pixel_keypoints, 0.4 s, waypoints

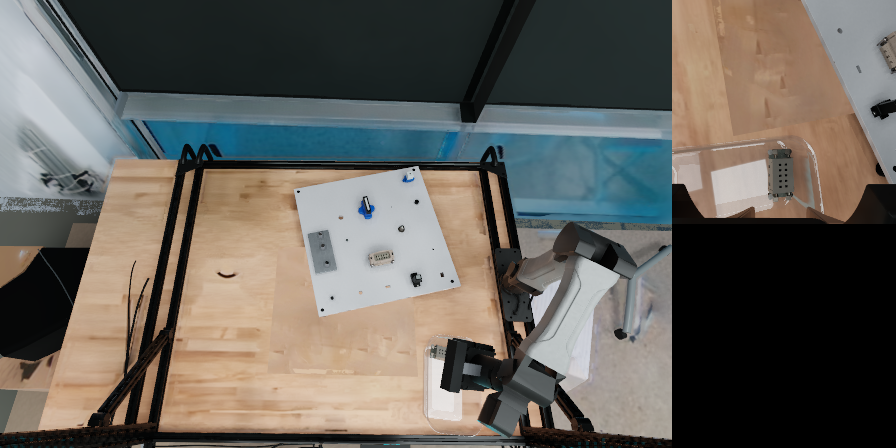R 284 305 891, -44 6 90, 22 -96 17, 45. Camera 1047, 0 -42 -91

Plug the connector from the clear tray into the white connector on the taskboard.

R670722506623722508629674506
